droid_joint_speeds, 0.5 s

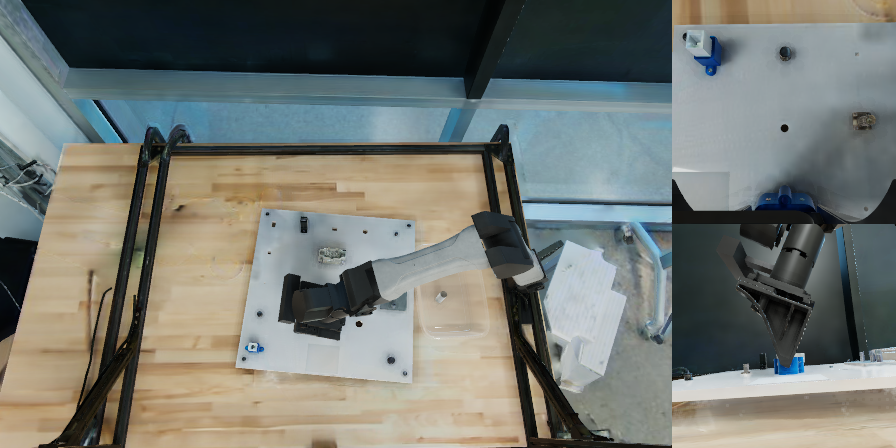R joints 13 122 97 -40 7 17, 459 98 54, 43 -3 -90, -9 -100 -1, 54. Camera 454 310 1070, -2 -40 -92, -100 0 2

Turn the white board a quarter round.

[0.00, 0.00, -0.01, 0.00, 0.00, 0.00, 0.83]
